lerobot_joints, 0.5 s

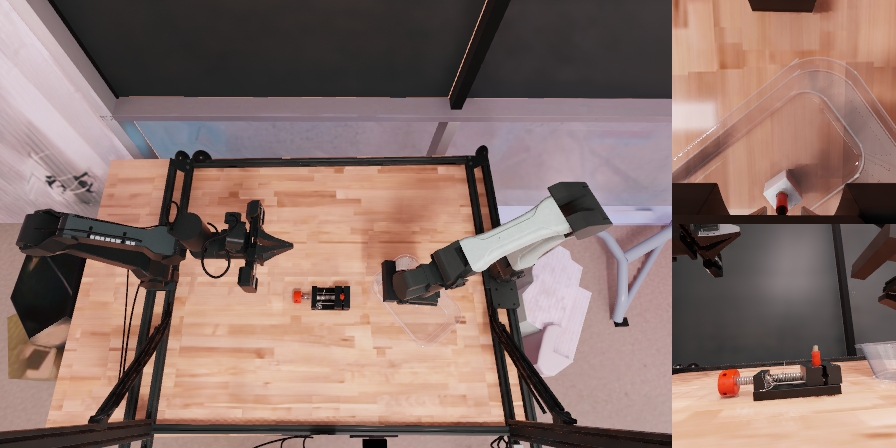R joints 18 83 47 -42 5 17, 224 70 50, 23 -2 -97, -1 -100 1, 30. Camera 461 319 1074, -2 -40 -92, -100 1 2
{"j1.pos": 17.5, "j2.pos": 83.4, "j3.pos": 47.5, "j4.pos": -41.7, "j5.pos": 4.8, "j6.pos": 17.4, "grip.pos": 40}

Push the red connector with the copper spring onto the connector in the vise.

{"j1.pos": 17.3, "j2.pos": 84.5, "j3.pos": 46.0, "j4.pos": -38.1, "j5.pos": 4.3, "j6.pos": 16.8, "grip.pos": 41}
